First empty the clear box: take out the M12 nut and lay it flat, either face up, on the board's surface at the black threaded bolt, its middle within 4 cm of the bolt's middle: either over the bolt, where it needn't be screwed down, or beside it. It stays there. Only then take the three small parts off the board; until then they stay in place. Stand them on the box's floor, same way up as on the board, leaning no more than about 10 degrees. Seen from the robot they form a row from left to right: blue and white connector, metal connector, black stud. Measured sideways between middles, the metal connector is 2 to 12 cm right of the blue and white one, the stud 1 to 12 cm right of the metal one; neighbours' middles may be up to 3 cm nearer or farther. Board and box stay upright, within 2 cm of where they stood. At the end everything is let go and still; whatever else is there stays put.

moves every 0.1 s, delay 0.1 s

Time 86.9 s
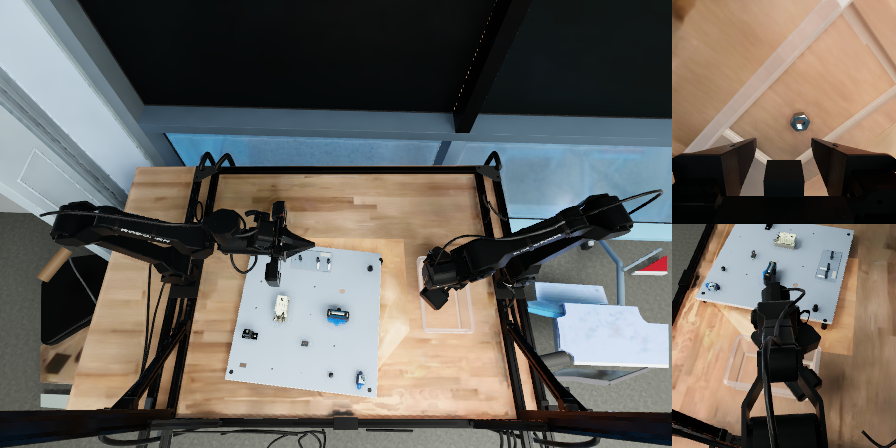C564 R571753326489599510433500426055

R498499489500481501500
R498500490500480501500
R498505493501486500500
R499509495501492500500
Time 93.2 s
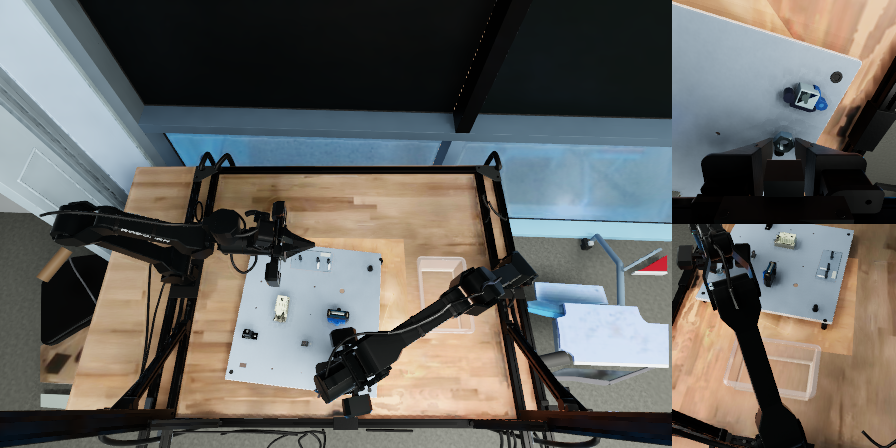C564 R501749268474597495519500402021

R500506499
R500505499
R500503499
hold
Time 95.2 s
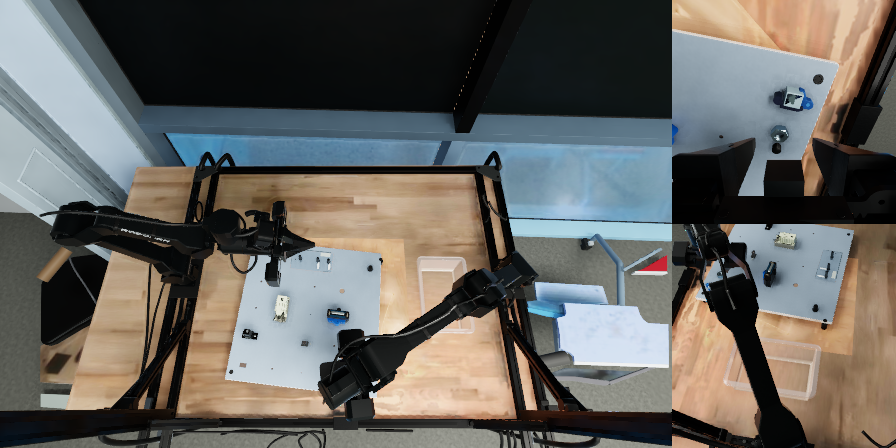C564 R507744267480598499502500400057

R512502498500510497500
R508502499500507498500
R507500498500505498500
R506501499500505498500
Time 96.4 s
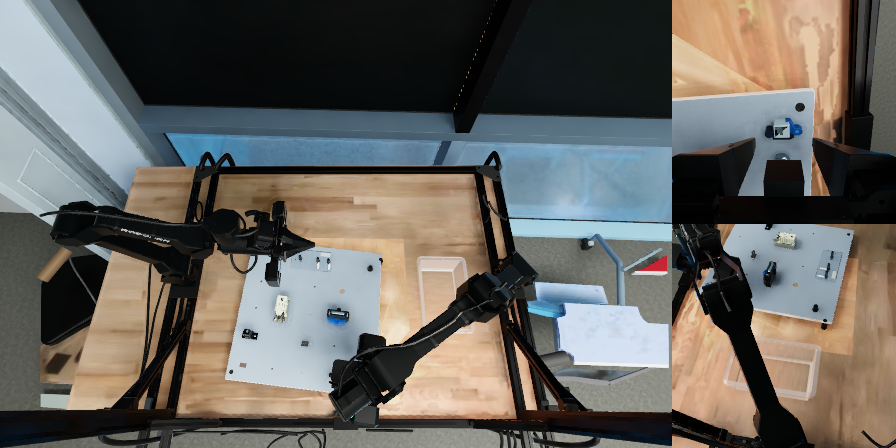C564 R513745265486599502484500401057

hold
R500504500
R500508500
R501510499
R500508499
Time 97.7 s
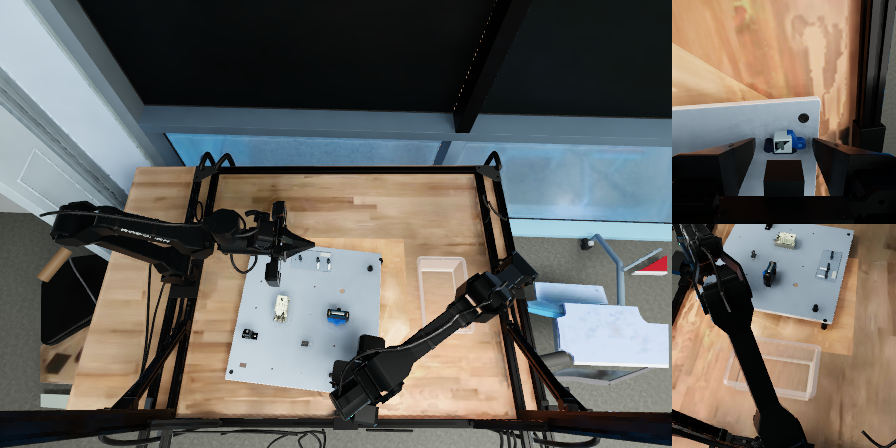C564 R513751266486599502484500401057

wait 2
R500501500501500500460
R500500500501500500460
R500500500500500500460
R500500500500499500460
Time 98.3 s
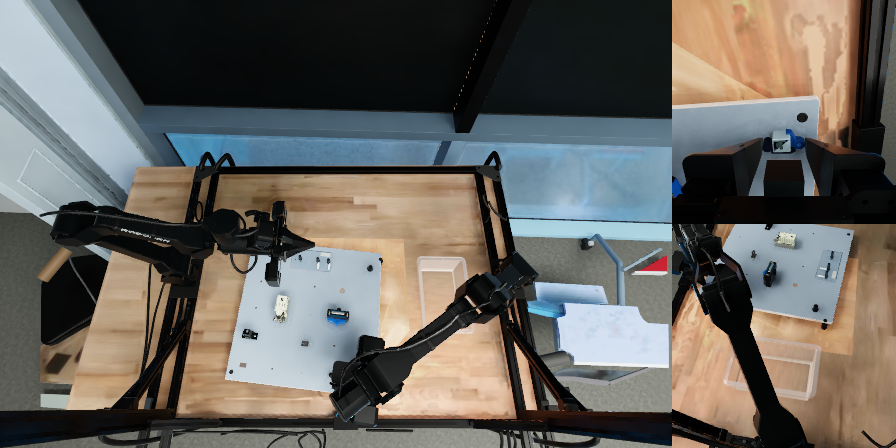C564 R513751266486599503484500401042

R500501500500500500460
R500500500500500500460
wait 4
R500493500
R501487501
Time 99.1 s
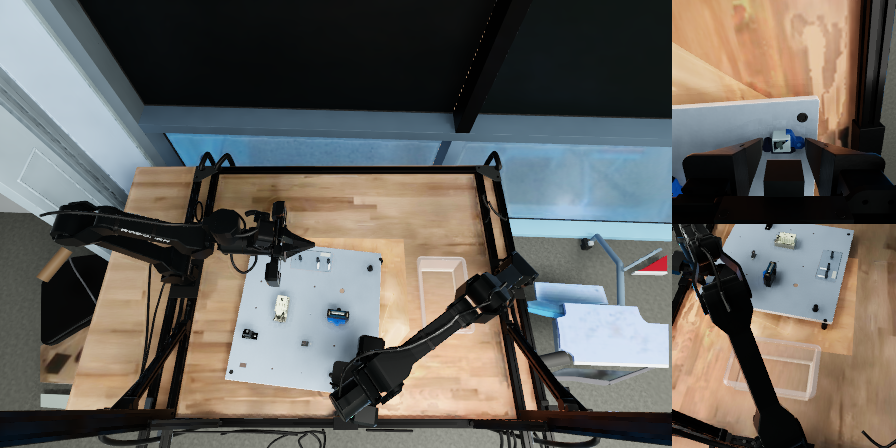C564 R513751266486599503484501401042

R504478504
R508473507
R516481514
R523491520500498500490
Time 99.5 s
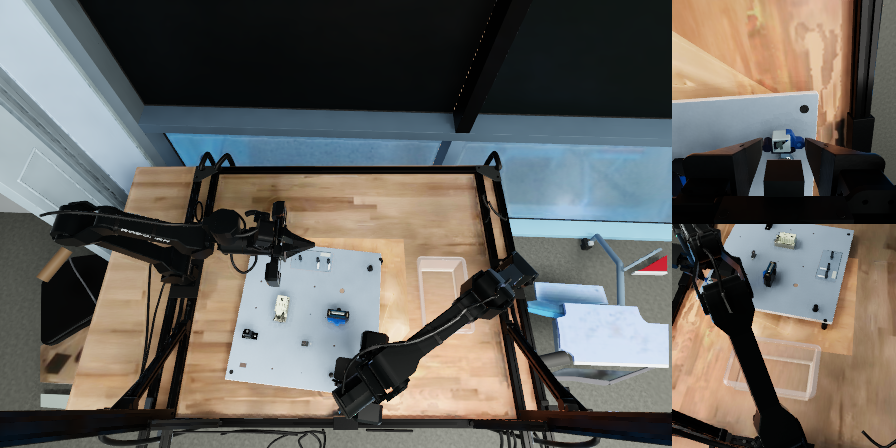C564 R517741268486599503484500401042

R526498523
R526499523500498499490
R526498523
R525499524500499500490
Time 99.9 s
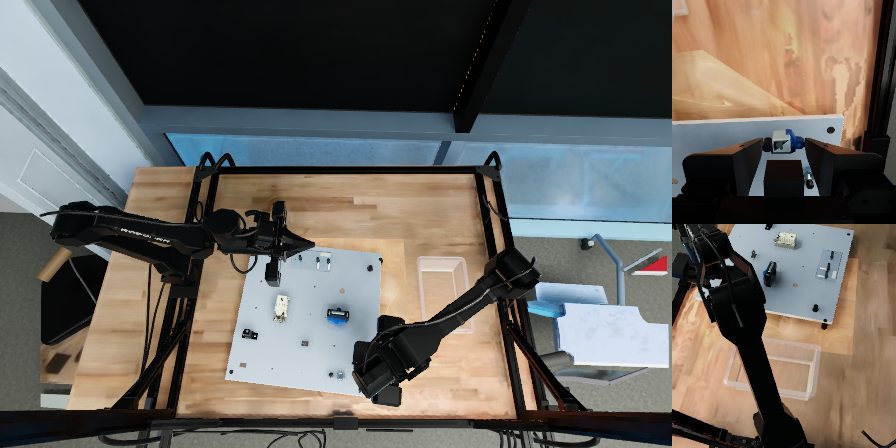C564 R528740277487599502487500401042

R526499523501498500490
R526499523500498500490
R526499523500498500490
R526500524
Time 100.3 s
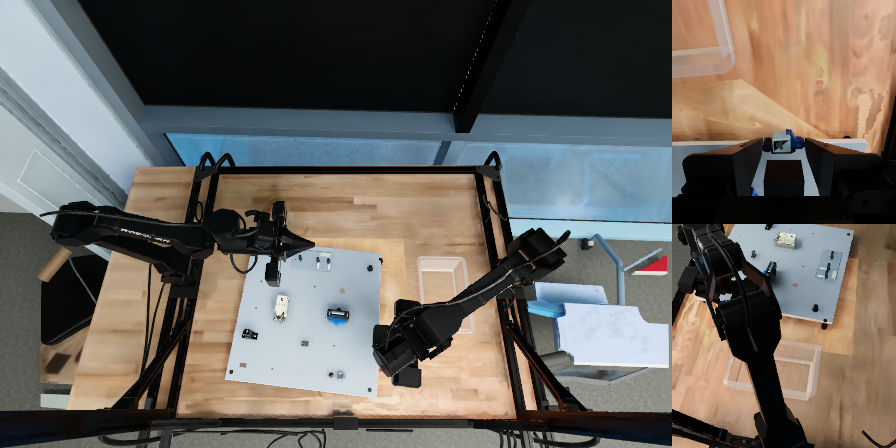C564 R540739287487599502490501401042

R526499524500498500490
R526498523
R526498524500498500490
R526499523
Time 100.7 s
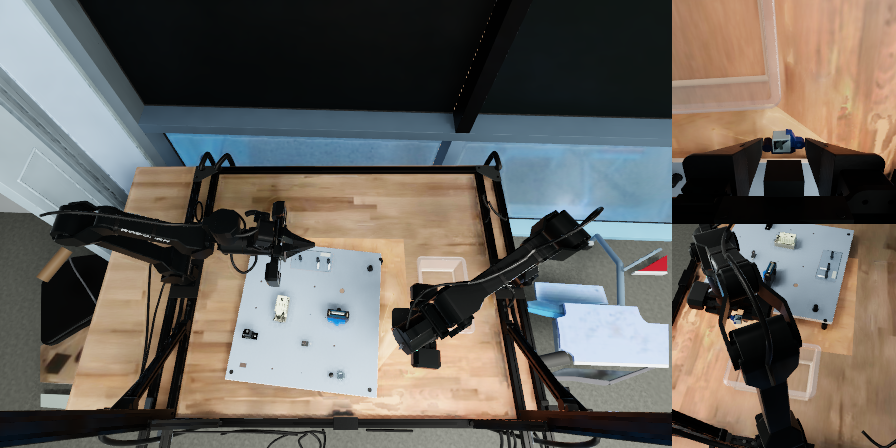C564 R549738295486599501492500400042

R526499523500499500490
R526499523500498500490
R527500523
R527501523501498500490
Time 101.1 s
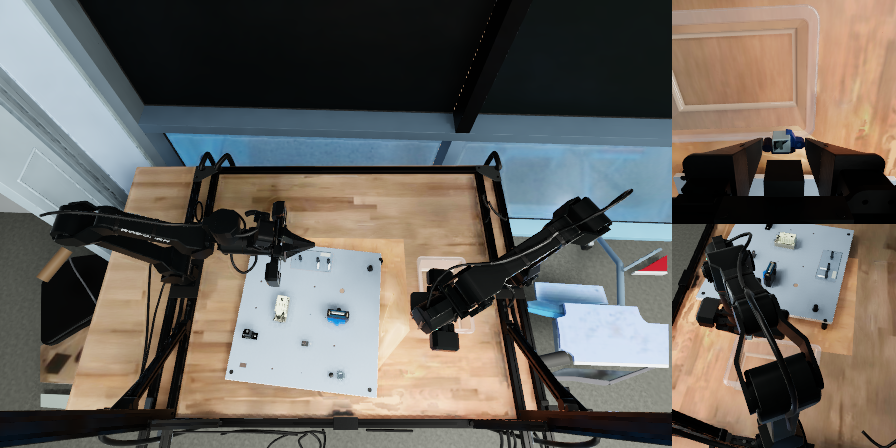C564 R562738305486599501495500400042

R524511521
R520518519500499500490
R513527512
R506528505
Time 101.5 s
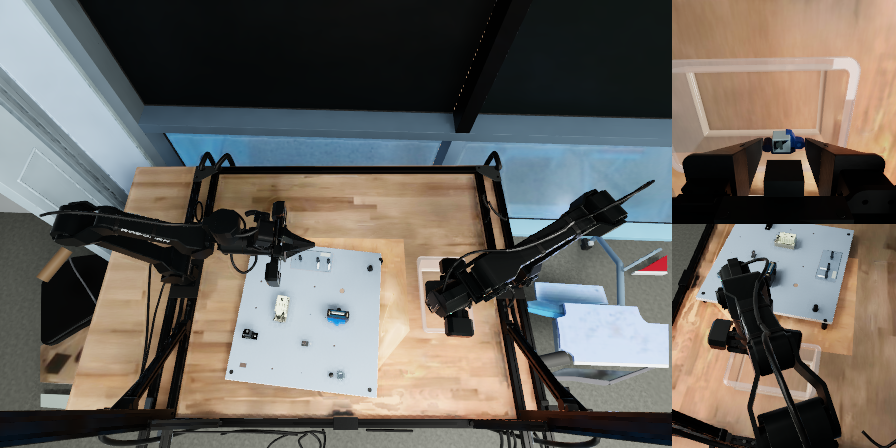C564 R569744311487599501497501400042

R502521502
R500516501
R500515500
R500514499
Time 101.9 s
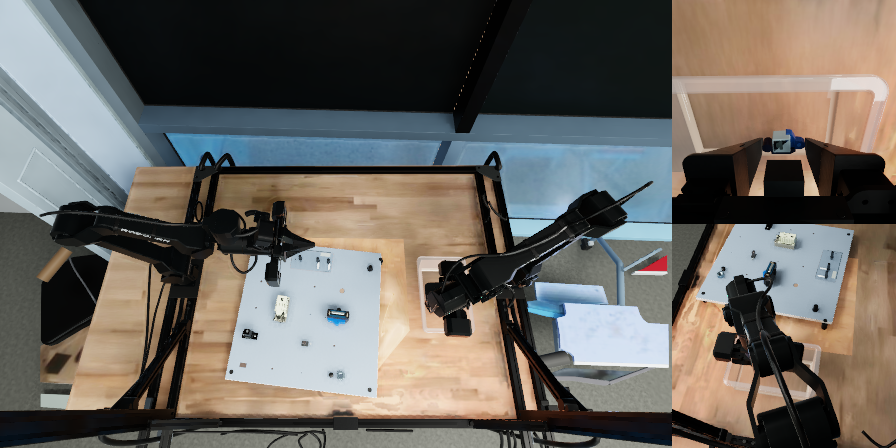C564 R569752311486599501497500400041

R500512500
R500509500
R500505500
R500504500
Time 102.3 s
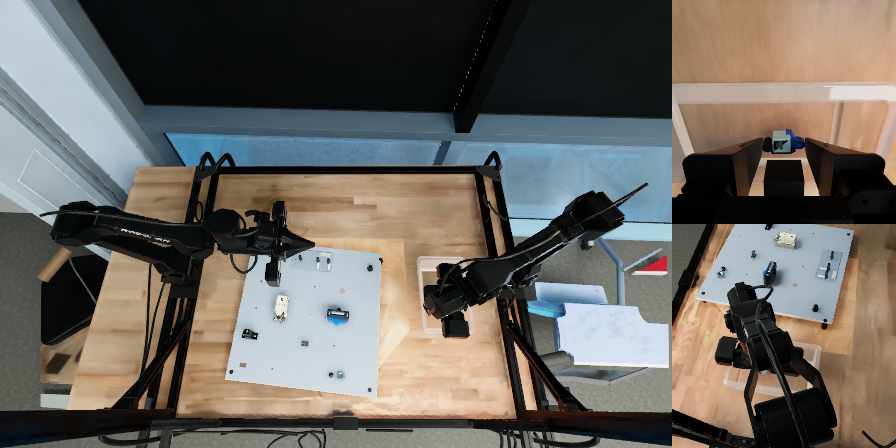C564 R569755311486599501497500400041

R500506500
R500507500
R500507500
R500505500
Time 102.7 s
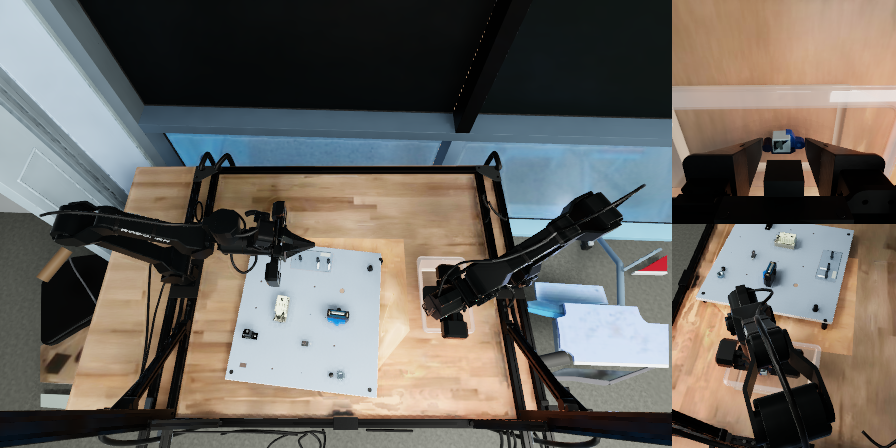C564 R569757311486599501497500400041

R500503501
hold
hold
hold
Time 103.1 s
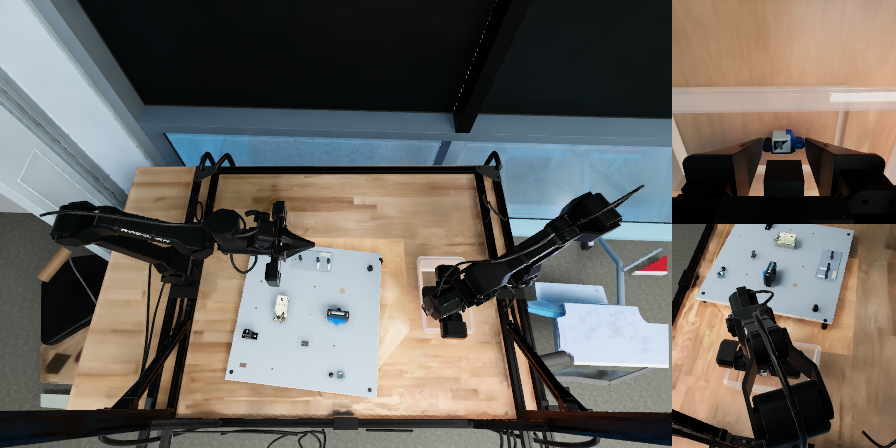C564 R569758311486599501496500400041

hold
R501500500500500500514
R501500500500500500507
R500500500500500500505
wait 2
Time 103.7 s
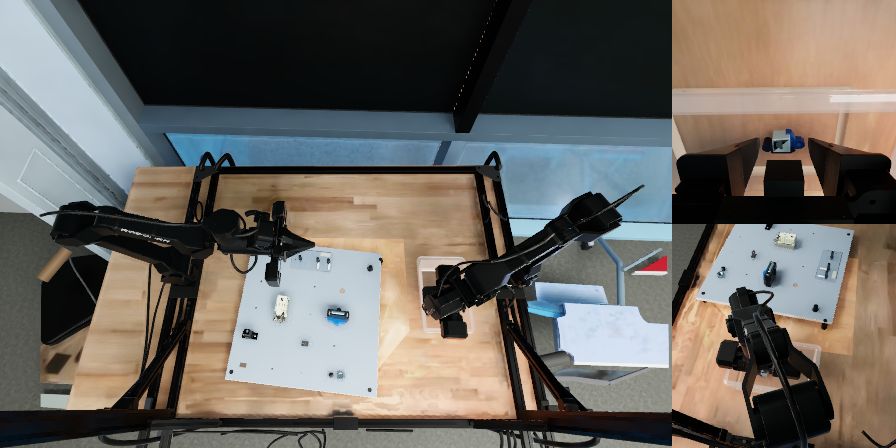C564 R569758311486599501496500400048

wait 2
R500484500
R501469500
R498459500
R496459499
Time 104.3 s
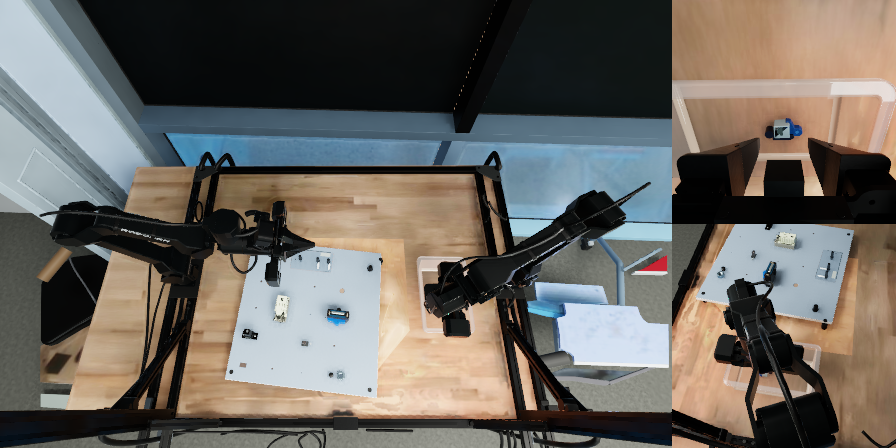C564 R569748311487599501496501400048

R486466495500500502500
R477475493500501503500
R469487491500501504500
R466494490500501505500
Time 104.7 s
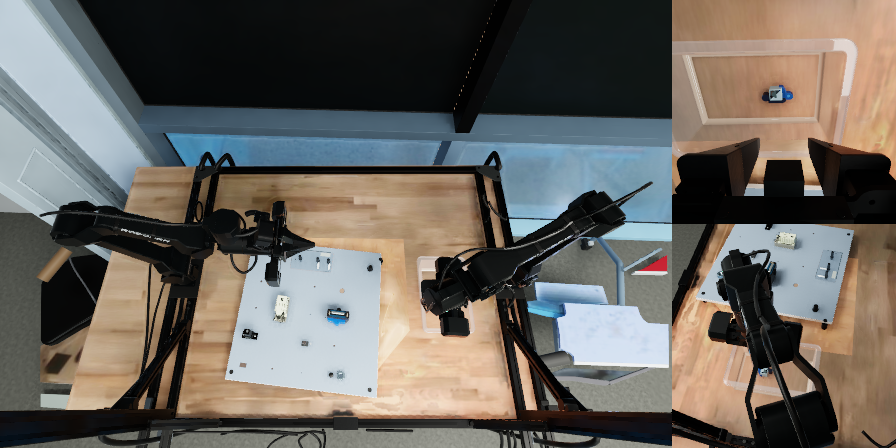C564 R561738309483599501495500400048

R465499489501501505500
R465499488500502505500
R465499489500502504500
R465500489500501504500
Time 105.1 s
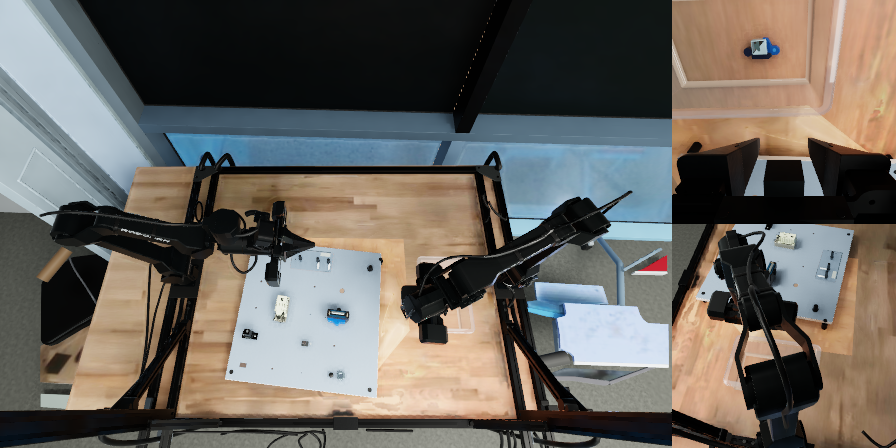C564 R547738305478597502494501400048

R465499489500501505500
R465500489500501505500
R465499489500502504500
R465499489500502504500
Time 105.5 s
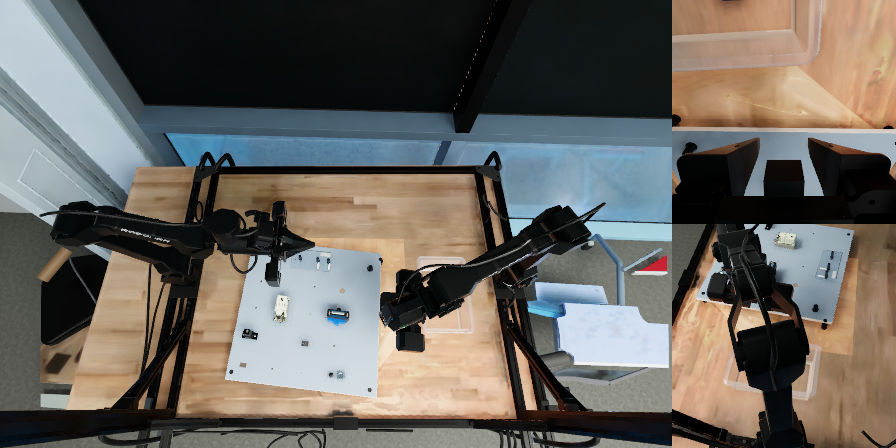C564 R532739301472596503492501400048

R465499489501502504500
R464499490501501505500
R465499489500501505500
R465499489500501504500
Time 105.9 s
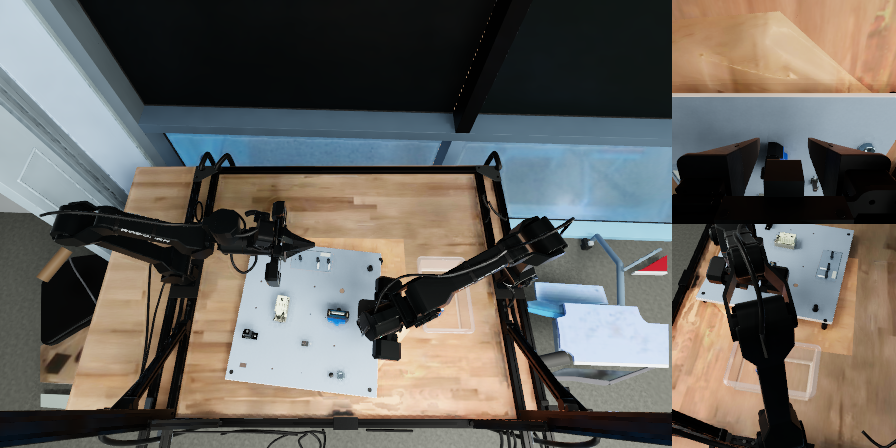C564 R516739296466594504490501400048

R465498489500502504500
R465498490500502504500
R465499490500501504500
R466499490500501504500
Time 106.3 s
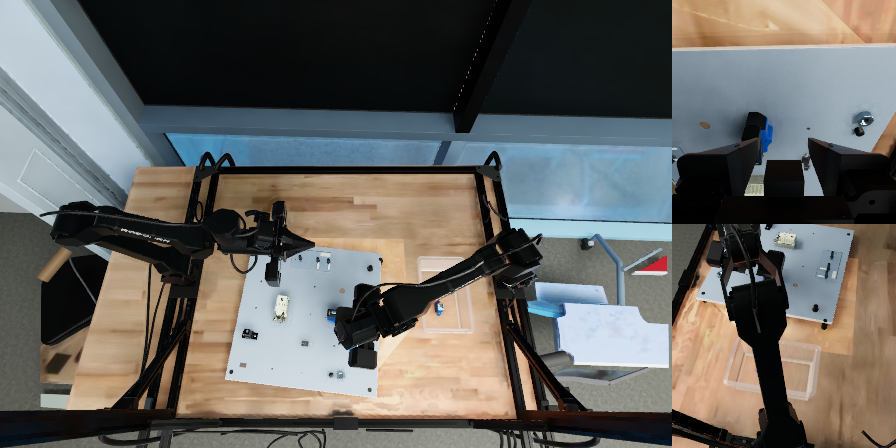C564 R502739293461592505488501401048

R466499489500501505500
R466499489500502505500
R479500494
R482500495501501502500
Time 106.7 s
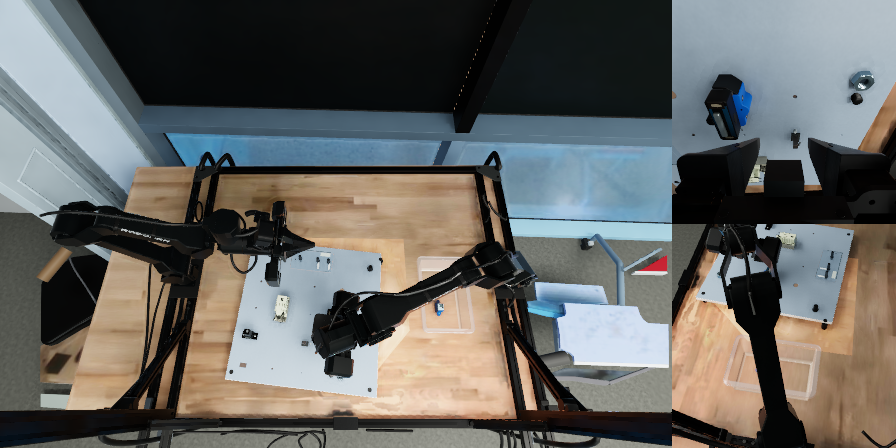C564 R492739290456590506487500401048

R481500495500501503500
R480500495500501503500
R487501497
R490504498
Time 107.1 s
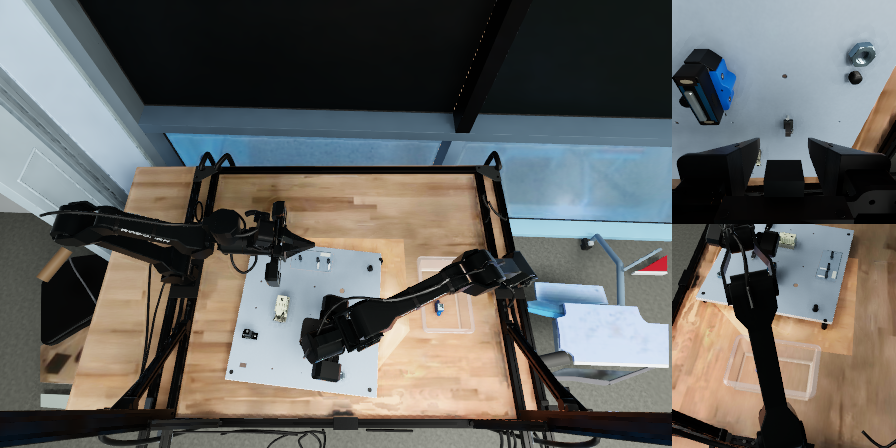C564 R485740288454589507486500401048

R492504499
R493506500
R494504499
R495503500
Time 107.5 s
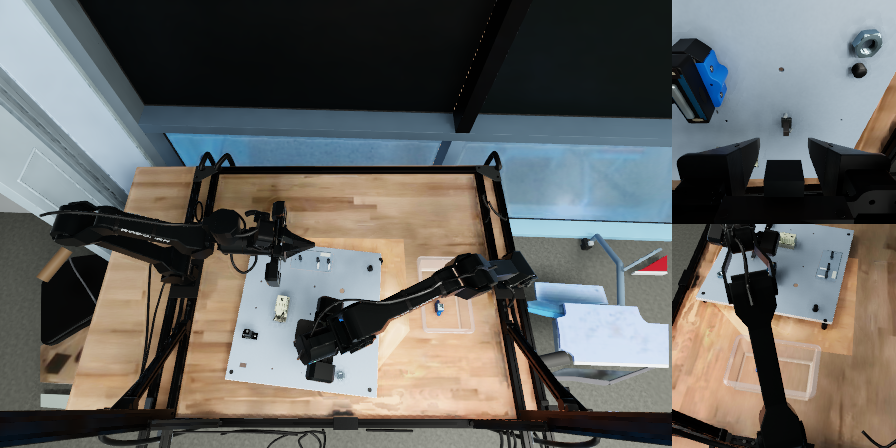C564 R482742288454589507485500401048

R494503500
R495504500
R495504500
R497502500
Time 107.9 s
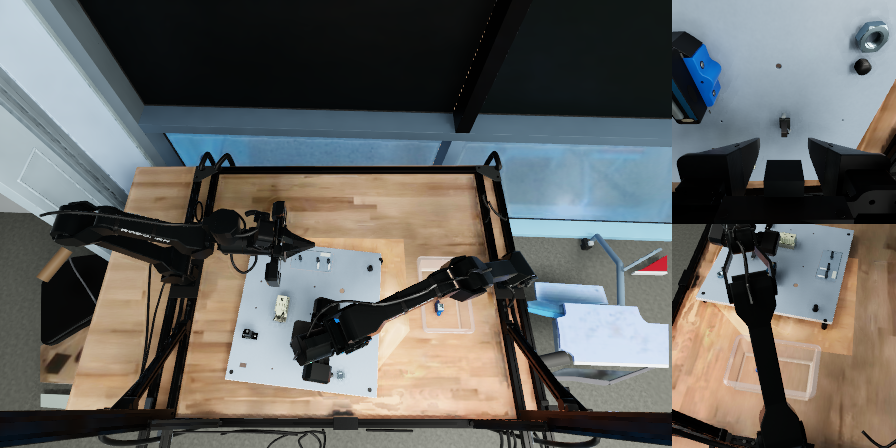C564 R480744288454589507485500401048

hold
hold
hold
hold
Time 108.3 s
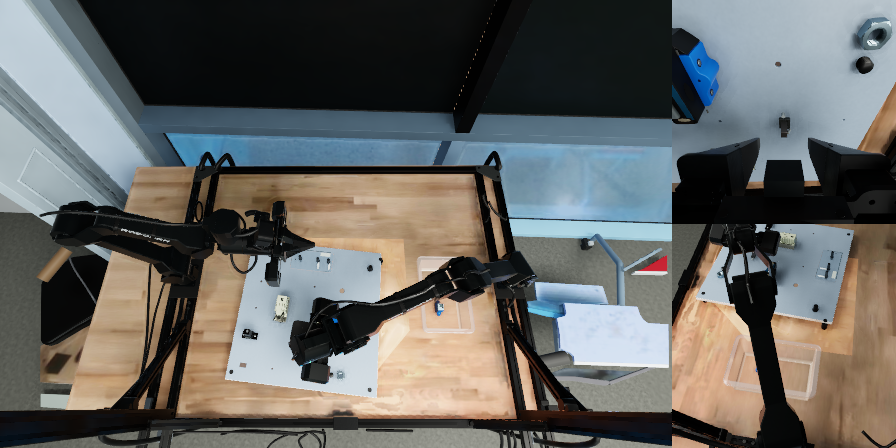C564 R480744288454589507485500401048

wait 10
R498504500500500501478
R497507500500500501478
R497509501500500500487
R497507501
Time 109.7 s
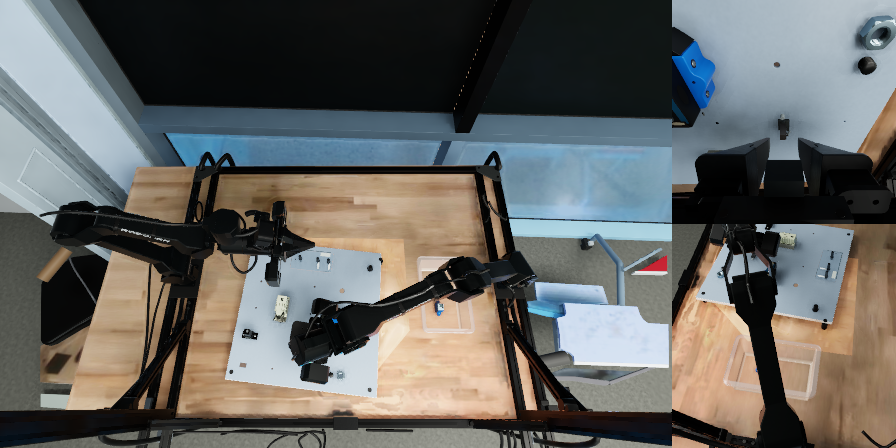C564 R479746288454588507485500401027

R497504501
R497504501
R497505501
R497504500
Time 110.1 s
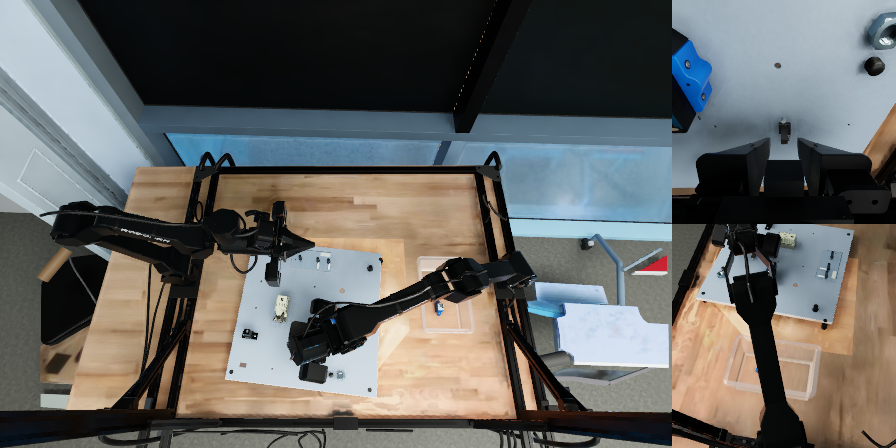C564 R478748288454588507485500401027

R498503501
hold
hold
hold
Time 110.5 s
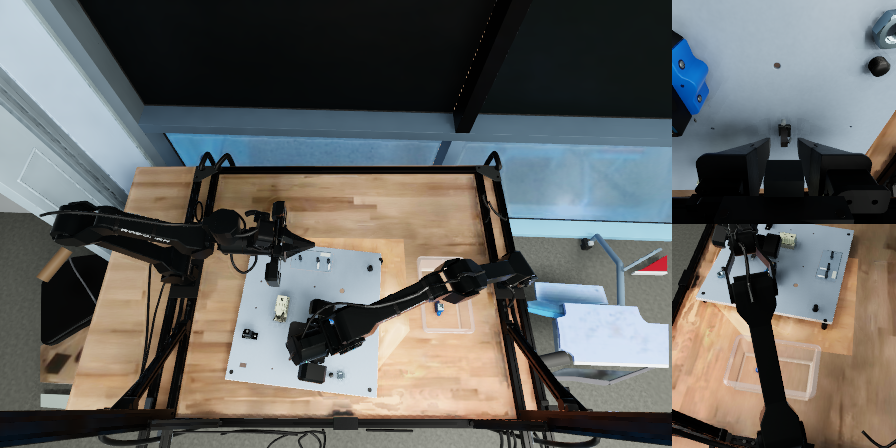C564 R478749288454588507485500401027

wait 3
R500501500501500500473
R500500500500500500473
R499500501500500500486
R500500501500500500490
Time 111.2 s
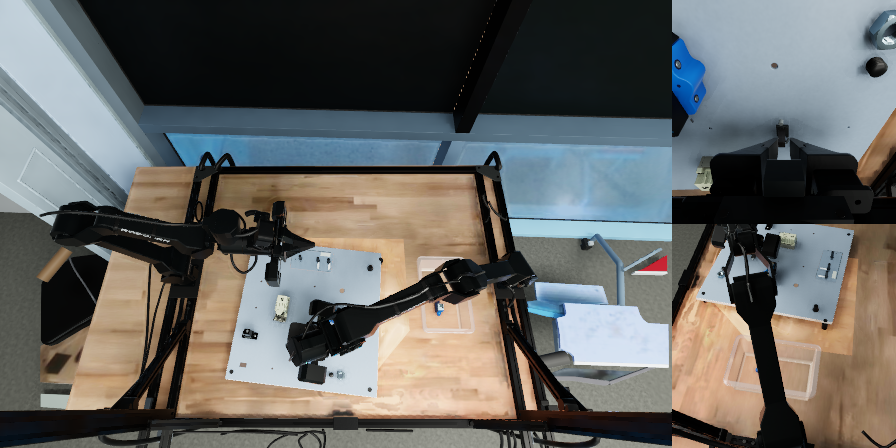C564 R478749288454588507486500401011

R500499501500500500490
R500500502500500500490
hold
hold
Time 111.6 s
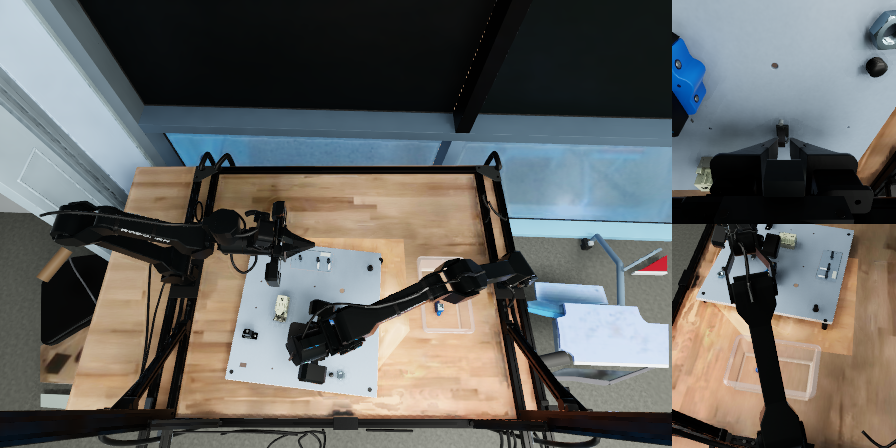C564 R478749288453588506486500401011

hold
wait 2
R500494502
R500488502
R505478503
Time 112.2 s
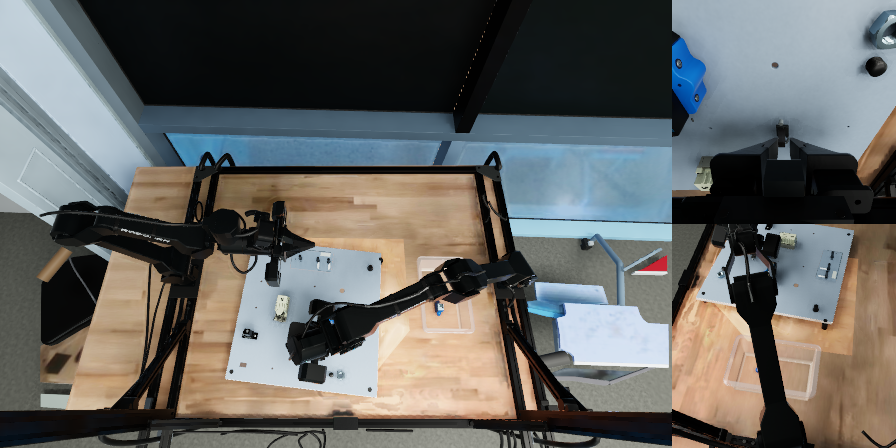C564 R478747288454589506486500401011

R510472504
R520482507
R528493510500499499490
R532500512
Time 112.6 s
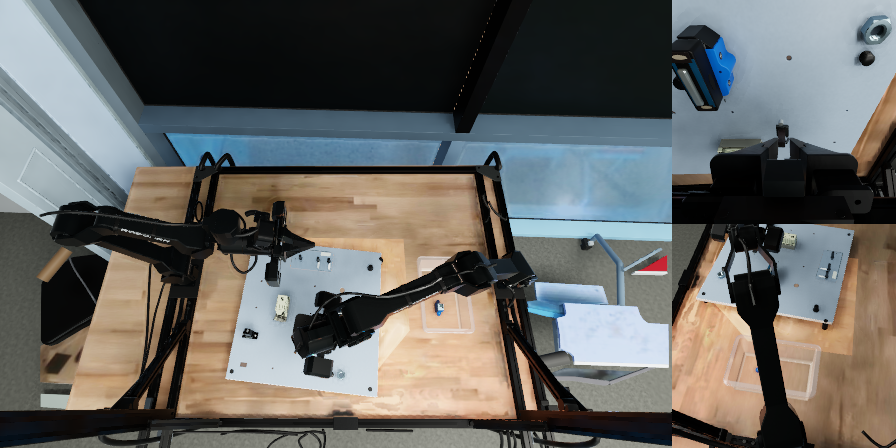C564 R487739292454589507486501401011

R532499512500498499490
R532500512
R532500512
R532500512500499500490
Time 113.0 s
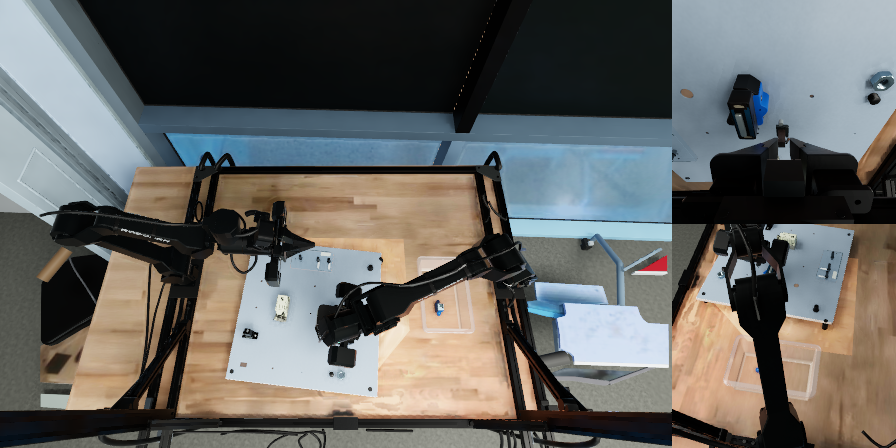C564 R498739297455589506488501401011

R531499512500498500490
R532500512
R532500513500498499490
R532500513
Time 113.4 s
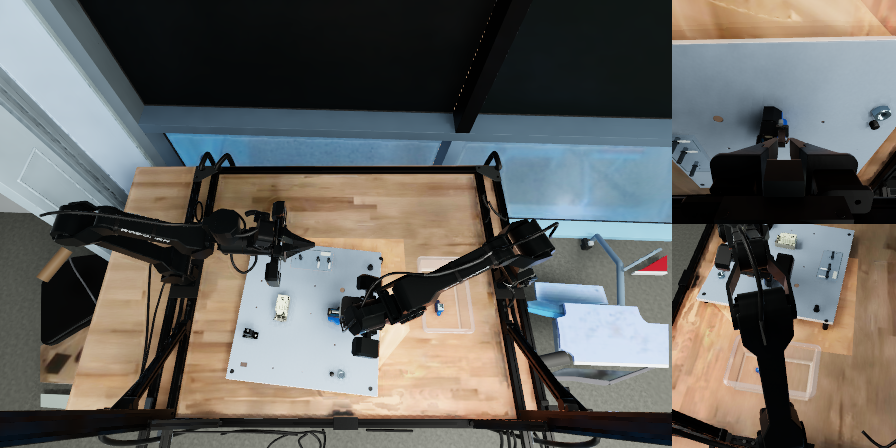C564 R513738302455589506490501401011

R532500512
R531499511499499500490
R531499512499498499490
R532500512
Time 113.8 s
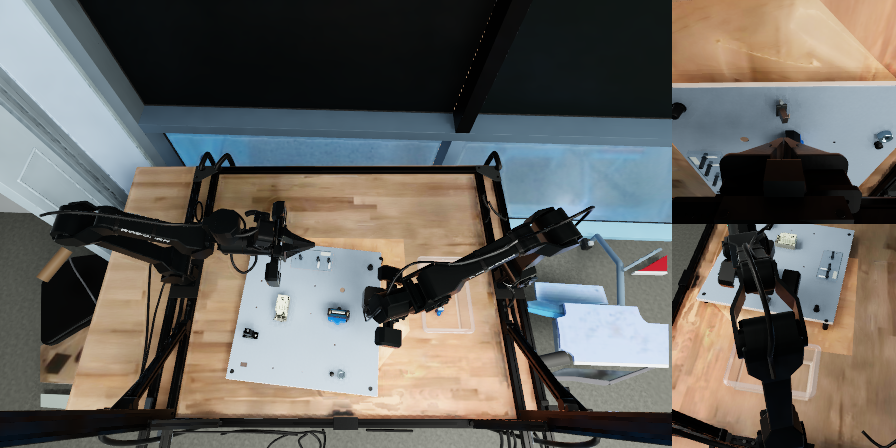C564 R525738307456590504491500400000

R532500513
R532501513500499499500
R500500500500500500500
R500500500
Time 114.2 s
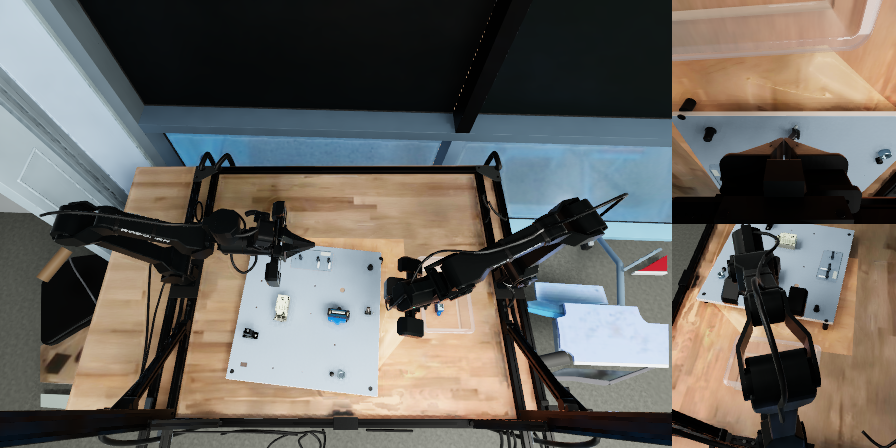C564 R533738310456590504492501400000

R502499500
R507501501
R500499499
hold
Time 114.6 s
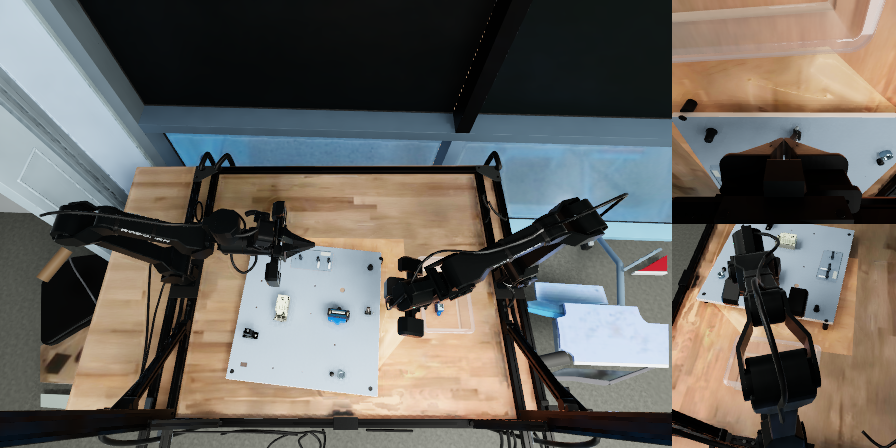C564 R534738311456590504491501400000

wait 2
R497501498499506499540
R495502497499513499540
R493503496498517499540
R493504496498518498540
R493504497498519498531
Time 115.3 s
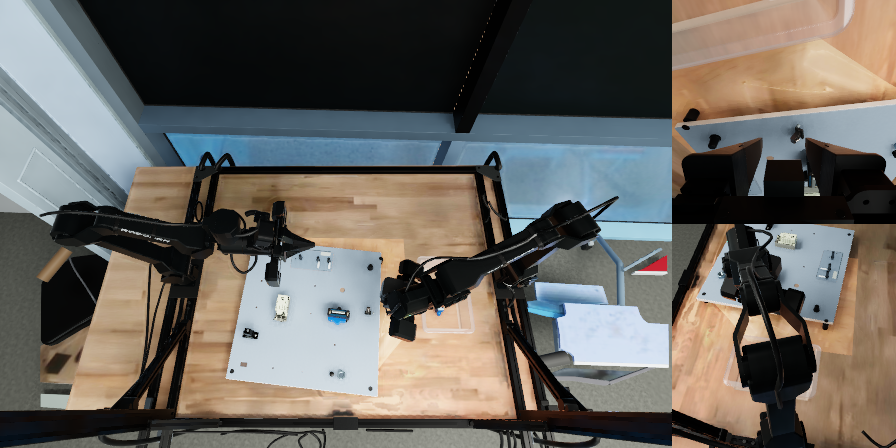C564 R531739310459591512471499404057

R493504497498519499517
R493504496499519499500
R492503496498519498500
R493504496498519498500
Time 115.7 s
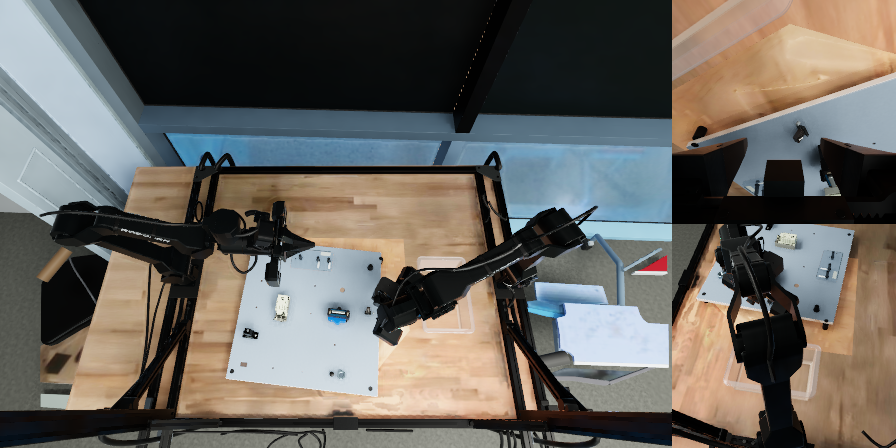C564 R528741309467592521444499417073

R493504497498519499500
R493504497499519499500
R493504497498519498500
R493504496498519498500
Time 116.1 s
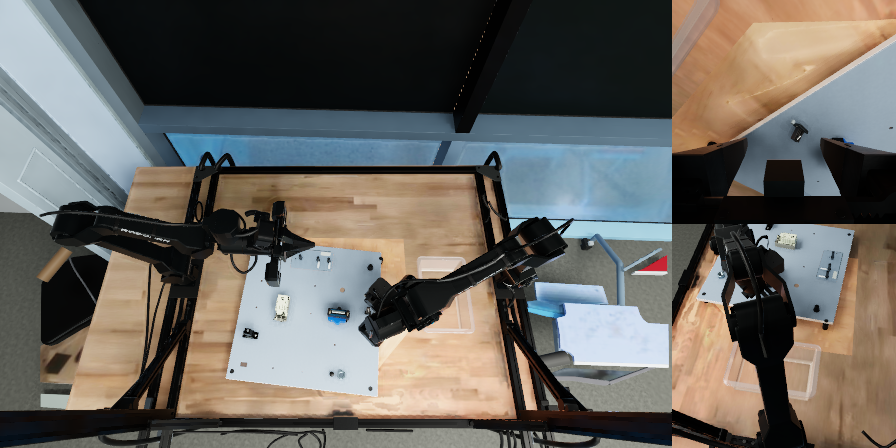C564 R525743308475593528424499435073

R493503497498519499500
R496502497499511499500
R497502498499510499500
R496502497499511499500
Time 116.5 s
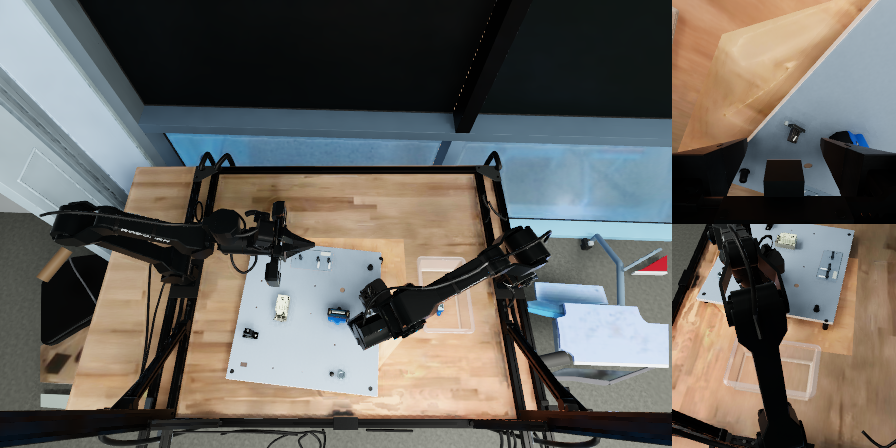C564 R523744307481593530415499448073

R495503497499512499500
R495503498499512499500
R496503498499512499500
R496501498499511500500
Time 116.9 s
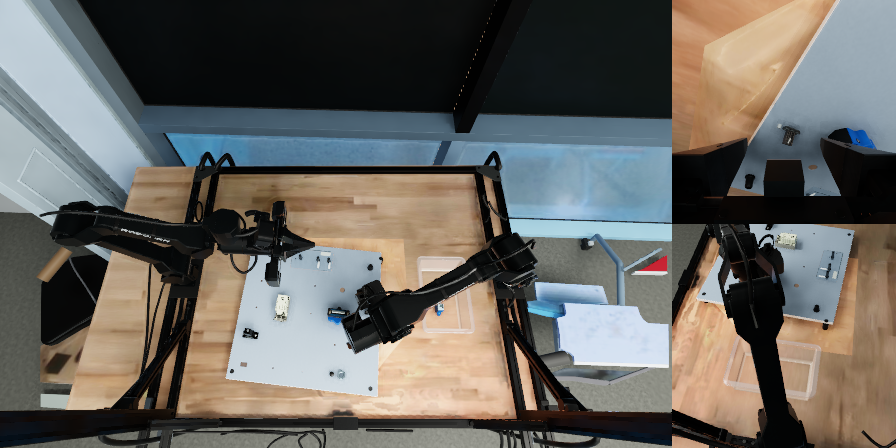C564 R522746306487594532407500464073

R498500498499506500500
hold
hold
hold
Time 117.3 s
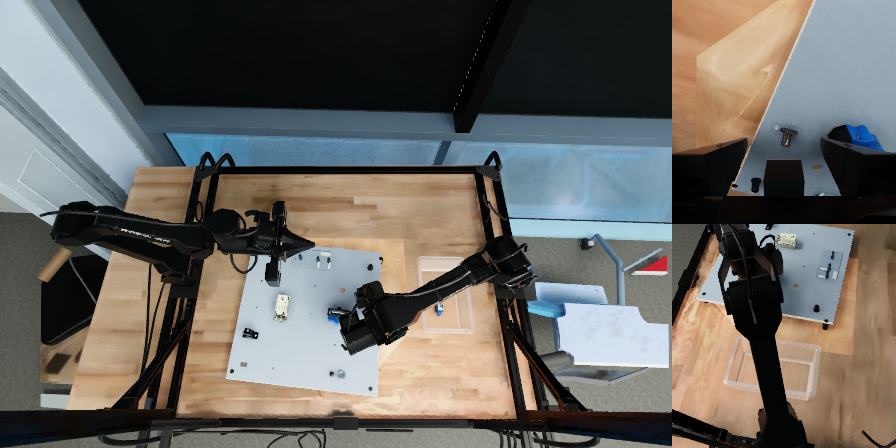C564 R521746306490594532405500470073

hold
R500503500
R500505500
R500507500501501499500
R499506500
R500506500
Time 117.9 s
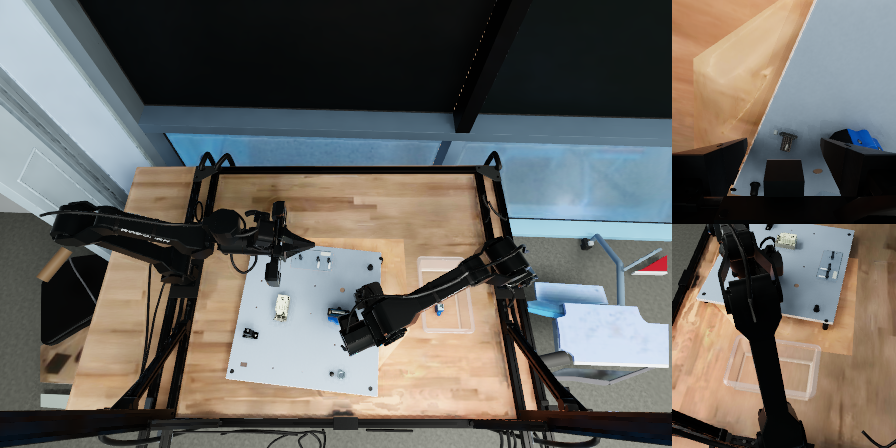C564 R521748306490594533405501470073

R500506501
R500507500
R499506500
R499505500
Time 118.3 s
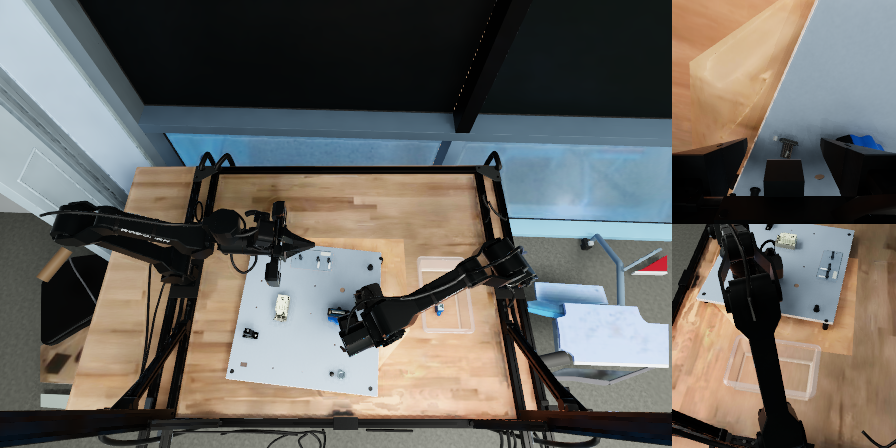C564 R521750306491594533405501470073

R500502501
hold
hold
hold
